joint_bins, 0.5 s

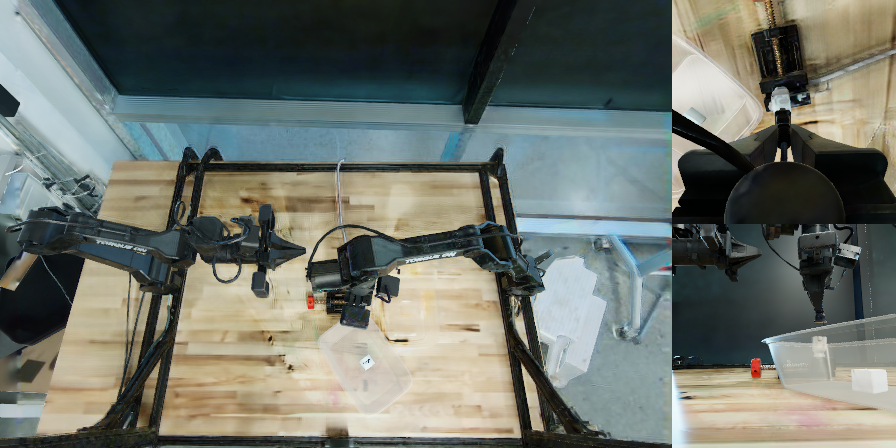R joints 8 125 118 -84 2 -162, 418 52 139, 0 -3 -100, -17 -98 3, 10. Camera 466 297 1042, 1 -42 -91, -100 -1 0

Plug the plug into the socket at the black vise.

129 121 110 144 132 116 0
